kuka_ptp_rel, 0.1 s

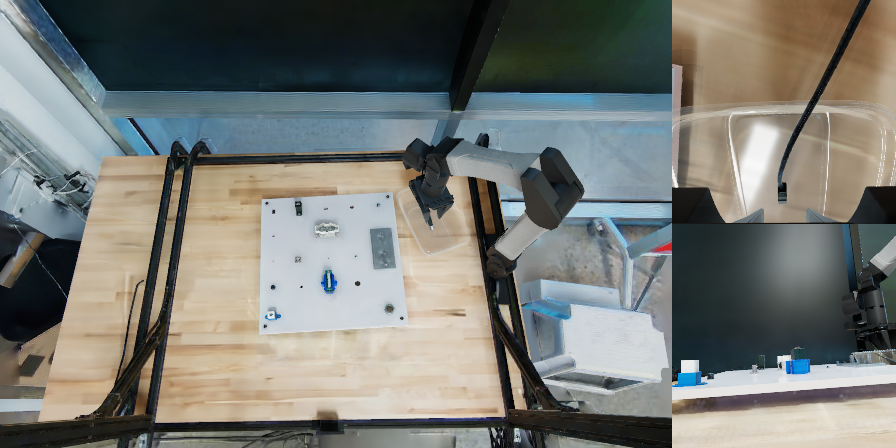R joints -45 91 56 -57 0 28, 167 -137 50, -2 2 -100, -95 -30 1, 36. Camera 432 317 1076, 0 -40 -92, -100 2 -1

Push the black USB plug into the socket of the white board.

PTP_REL {A1 -0.08, A2 -0.81, A3 -1.30, A4 2.16, A5 -0.18, A6 -0.20}
GRIP(36.1)
